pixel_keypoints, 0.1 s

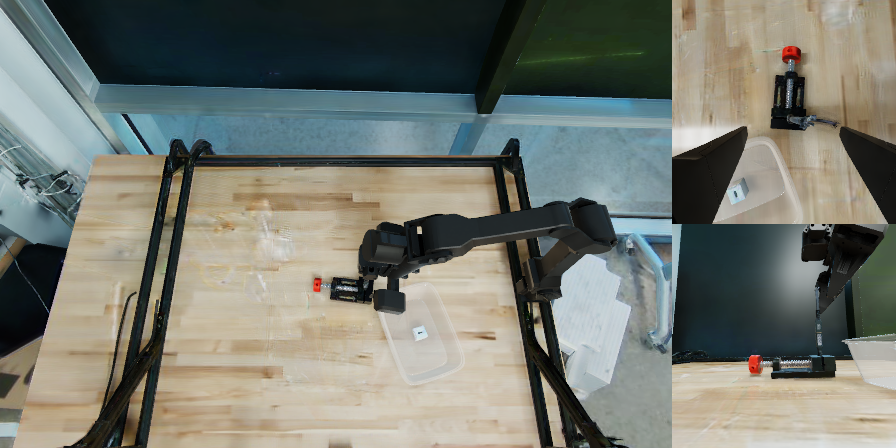R 85 114 944, -39 36 85, 7 -91 42, 86. Camera 1039, 0 -42 -91

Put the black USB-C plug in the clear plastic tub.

R565556508536609511537551503
